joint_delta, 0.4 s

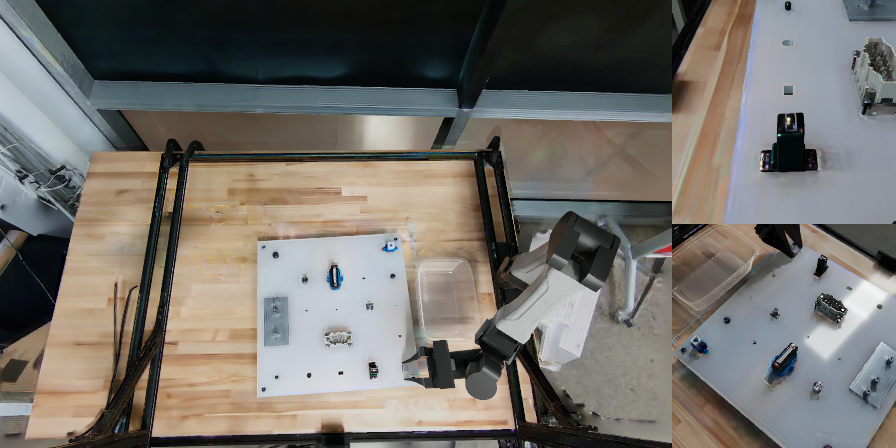R joints 56 91 33 21 45 30, 282 229 44, 90 7 -44, 7 -100 -2, 33. Camera 471 268 1065, -2 -37 -93, -100 1 2

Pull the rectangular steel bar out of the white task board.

R491501502500495488499
